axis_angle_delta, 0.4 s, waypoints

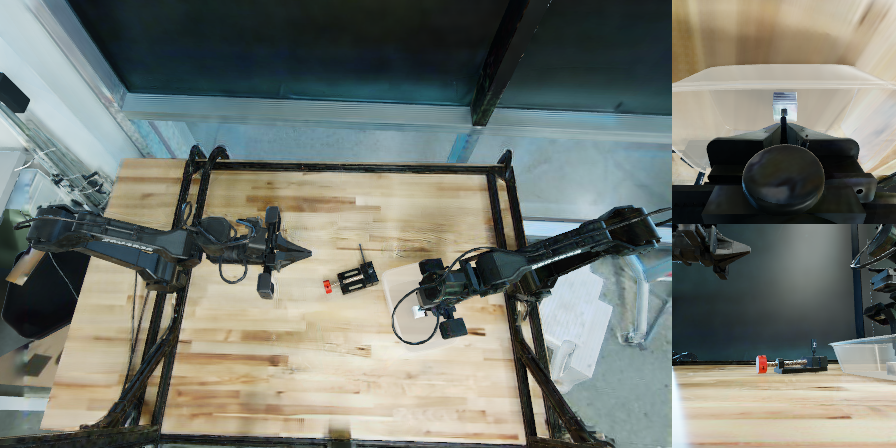R 258 59 55, 39 10 -91, -25 97 0, 6. Camera 465 287 1027, 2 -42 -91, -100 -3 -1

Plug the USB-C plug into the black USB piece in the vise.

position: 1.8 -1.2 7.7; rotation: -0.55 0.60 0.59 1.7; gripper: 0.0
